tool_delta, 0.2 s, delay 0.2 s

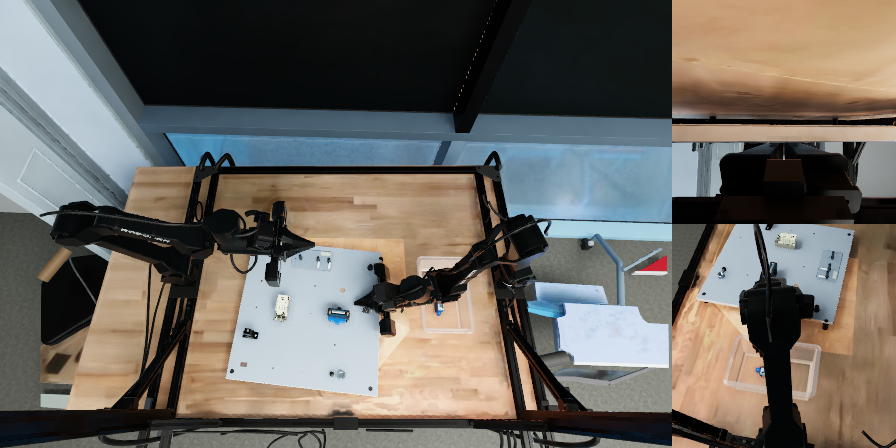R 55 995 249, -92 40 -4, 5 1 -100, 0. Camera 1036, -1 90 44, 100 1 0

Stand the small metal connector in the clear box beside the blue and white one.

R498511502499500500500
